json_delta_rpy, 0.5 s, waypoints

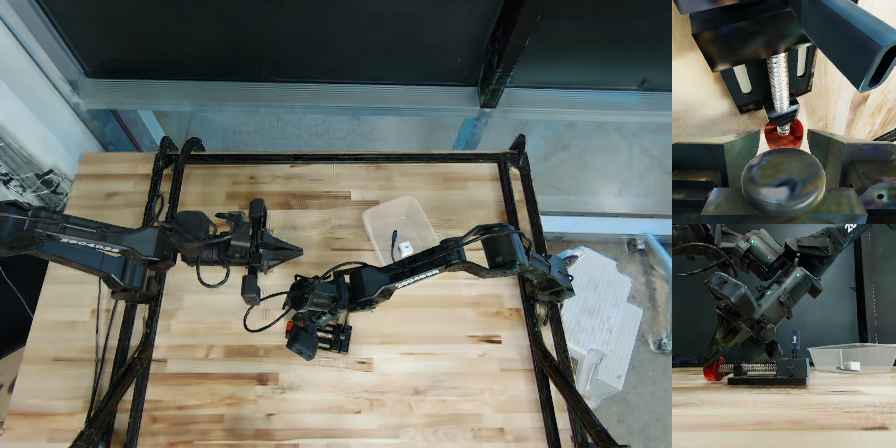R 565 88 27, 63 17 -76, 22 90 38, 45. Camera 468 304 1028, 0 -43 -90, -100 0 0

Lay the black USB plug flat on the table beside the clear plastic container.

{"arm": {"position": {"x": -9.1, "y": 2.3, "z": 22.2}, "rotation": {"roll": -1.7, "pitch": -2.3, "yaw": -0.4}, "grip": 0.55}}
